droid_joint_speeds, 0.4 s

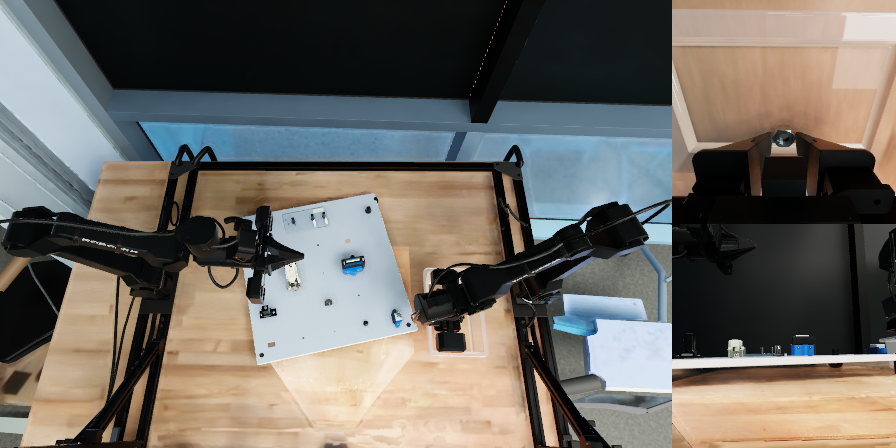R joints 17 83 36 -36 2 17, 221 62 16, 14 0 -99, 0 100 0, 21. Camera 449 311 1053, 2 -43 -90, -100 -2 -1

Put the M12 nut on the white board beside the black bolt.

[-0.02, -0.19, 0.21, -0.39, -0.01, -0.01, 1.00]
